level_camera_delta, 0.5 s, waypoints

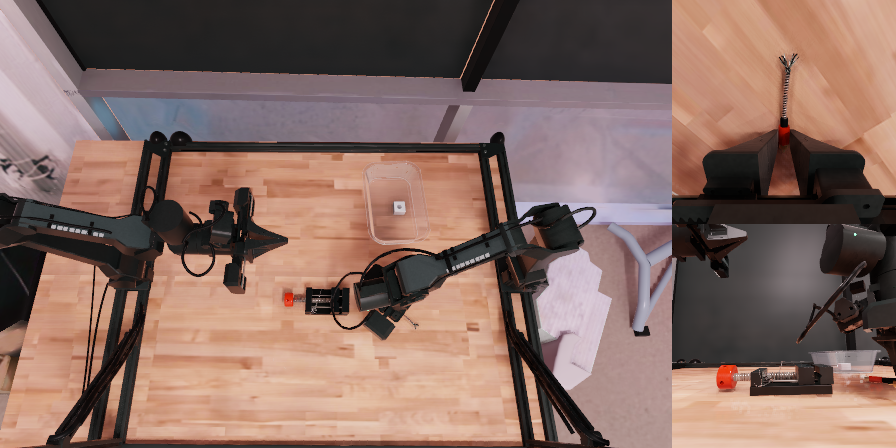R 179 1025 238, 1 100 2, -63 2 -78, 11. Camera 1037, 4 92 40, 100 -4 0

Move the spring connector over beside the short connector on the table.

R500475500500500500518
